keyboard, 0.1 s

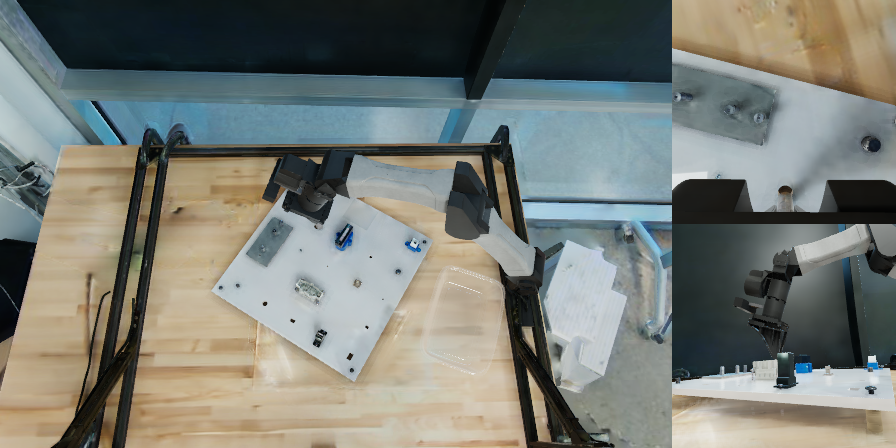R -30 994 436, -31 94 11, 29 -1 96, 13. Camera 1071, 1 92 39, 100 -1 0

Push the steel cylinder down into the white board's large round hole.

> a1 x13
